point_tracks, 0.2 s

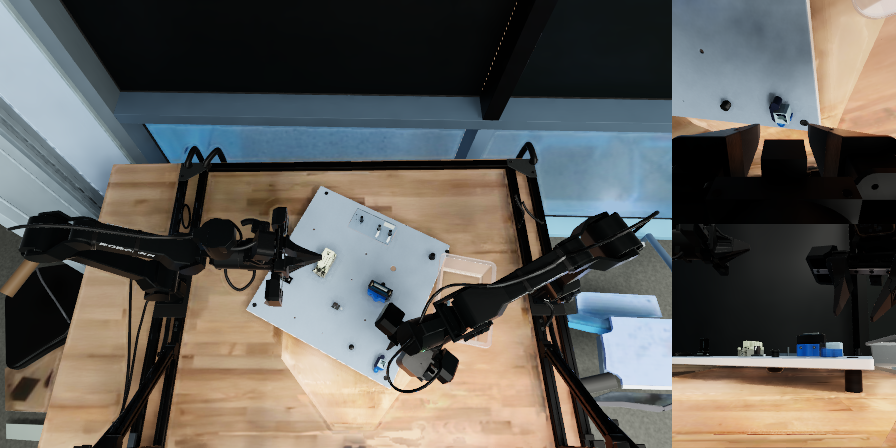R 133 277 935, -44 54 72, 76 65 -2, 41. Camera 1054, -2 -43 -90
0: (432.0, 333.2, 0.848)
1: (387.5, 343.9, 0.935)
2: (409.1, 362.5, 0.934)

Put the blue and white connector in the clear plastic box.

0: (430.8, 337.8, 0.848)
1: (388.1, 347.9, 0.938)
2: (410.1, 365.2, 0.937)
